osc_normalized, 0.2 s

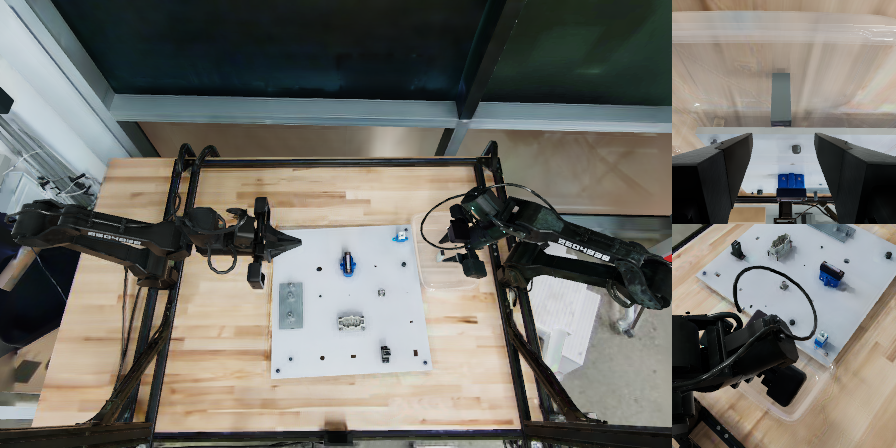R 179 -53 72, 56 4 -83, -7 100 1, 46. Camera 466 316 1010, 0 -43 -90, -100 0 0

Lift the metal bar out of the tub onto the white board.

[0.006, 0.001, -0.113, -0.005, -0.007, 0.001, -0.15]
